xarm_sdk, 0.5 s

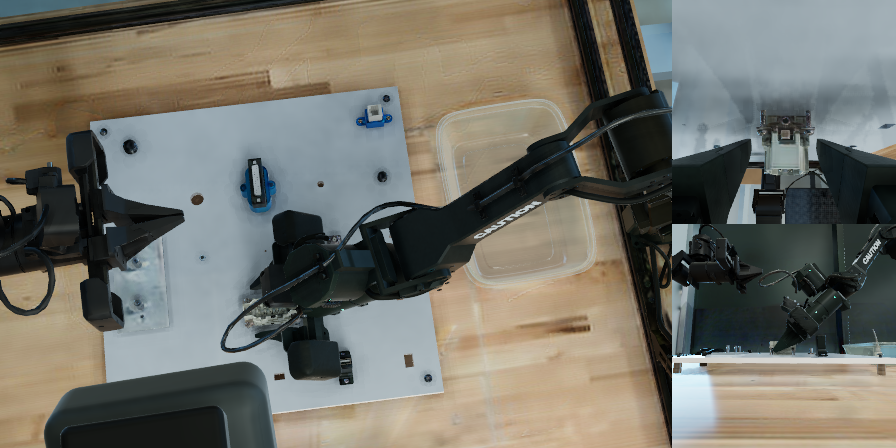R 477 49 45, 74 -2 -68, 2 100 -1, 53. Camera 432 325 1271, -4 -29 -96, -99 14 0
arm.set_servo_cartesian([477.2, 48.8, 45.2, -179.2, 47.4, 179.6])
arm.set_gripper_position(565)

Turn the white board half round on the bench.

arm.set_servo_cartesian([477.2, 48.8, 44.7, -179.3, 47.4, 179.5])
arm.set_gripper_position(468)
